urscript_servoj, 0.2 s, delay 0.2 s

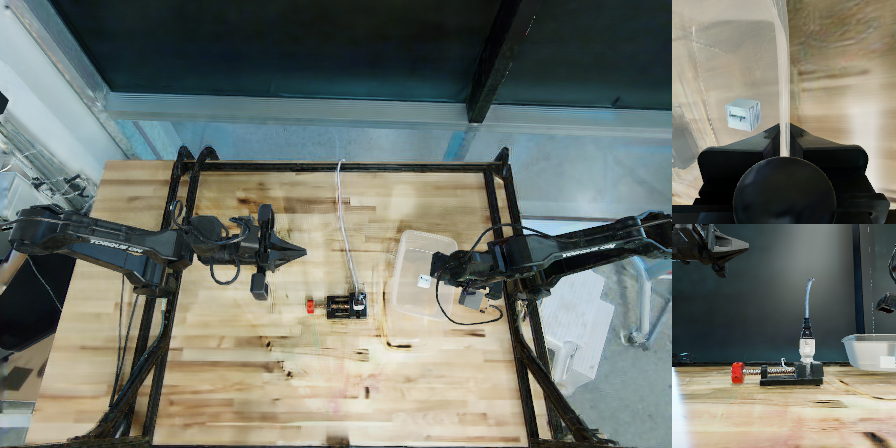R joints 5 53 26 -43 7 -74, 193 -5 60, 36 -8 -93, -91 19 -37, 3. Camera 472 302 1043, 0 -42 -91, -100 -1 0
servoj([0.0874, 0.9232, 0.4611, -0.7436, 0.1172, -1.2969])
rq_move(247)

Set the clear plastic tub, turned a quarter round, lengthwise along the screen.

servoj([0.1754, 0.8906, 0.4526, -0.7515, 0.0327, -1.5079])
rq_move(255)
